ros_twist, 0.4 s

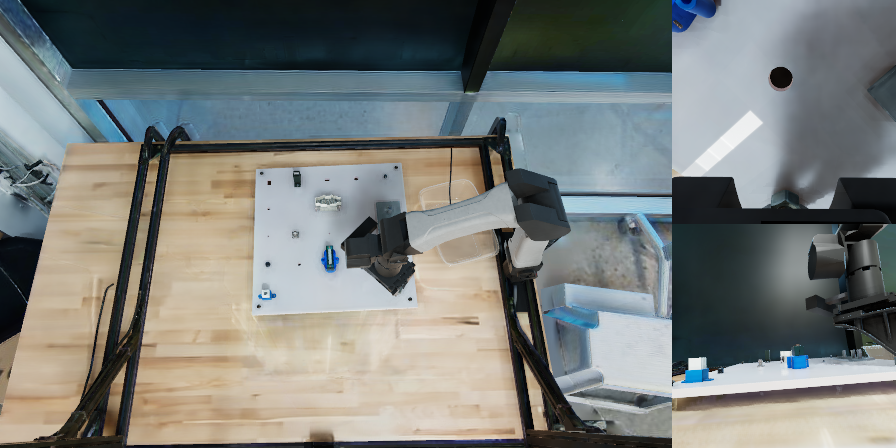R 287 52 44, 1 2 -100, -70 -71 -2, 20. Camera 423 319 1069, 0 -39 -92, -100 1 -1

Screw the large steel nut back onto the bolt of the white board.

twist: {linear: {x: 0.001, y: -0.001, z: 0.000}, angular: {x: -0.01, y: 0.00, z: -0.33}}
gripper: {position: 0.000}
